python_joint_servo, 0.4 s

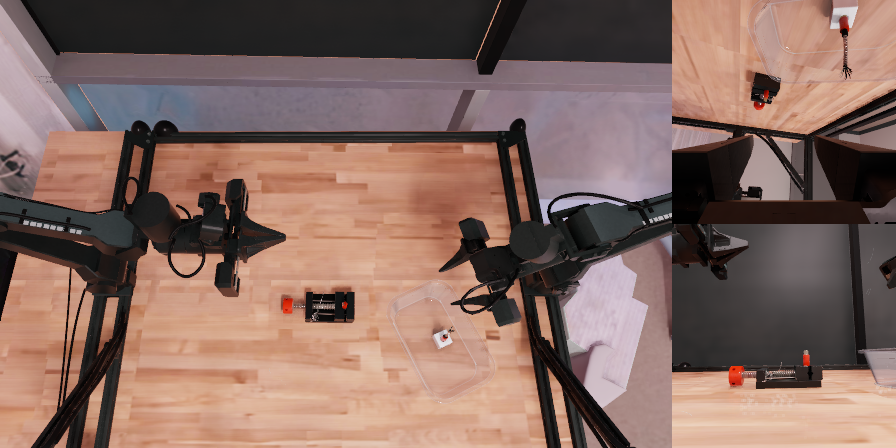R joints 15 39 36 -37 2 -3, 240 59 183, 75 16 -64, -27 96 -7, 58. Camera 480 321 1035, -4 -41 -91, -100 1 4
arm.servo_j([0.266, 0.682, 0.636, -0.646, 0.037, -0.052])
arm.gripper.move(0.058)

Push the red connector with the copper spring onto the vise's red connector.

arm.servo_j([0.520, 0.811, 0.614, -0.853, 0.061, 0.051])
arm.gripper.move(0.042)
